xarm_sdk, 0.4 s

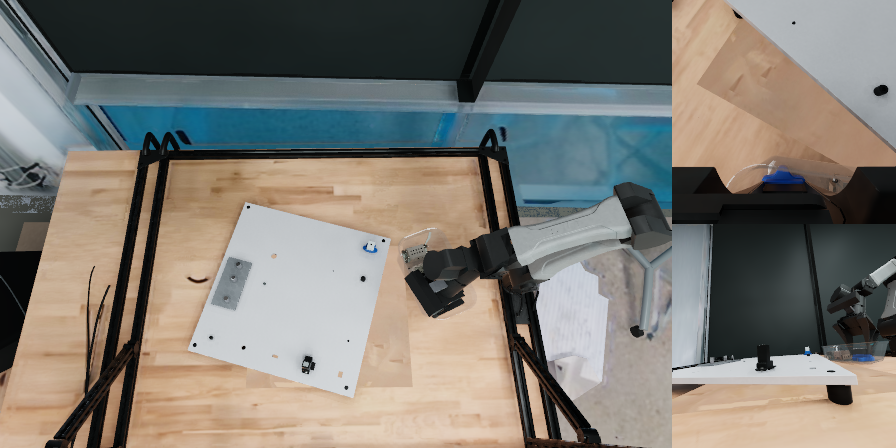R 205 46 37, 41 25 -88, 48 -88 -2, 45. Camera 447 301 1057, -1 -40 -92, -100 1 1
arm.set_servo_cartesian([205.1, 46.0, 37.0, -178.7, -28.6, 28.2])
arm.set_gripper_position(516)

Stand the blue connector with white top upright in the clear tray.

arm.set_servo_cartesian([209.3, 45.0, 38.7, -179.7, -30.2, 28.6])
arm.set_gripper_position(394)
